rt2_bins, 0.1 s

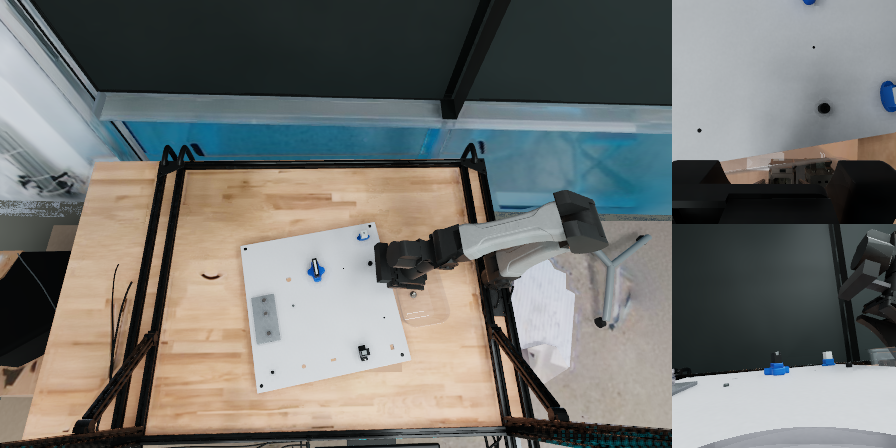R 239 6 38, 35 1 -94, 2 -100 0, 39. Camera 451 302 1063, -2 -41 -91, -100 1 2

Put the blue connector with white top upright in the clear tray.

0 132 127 140 128 128 128 105
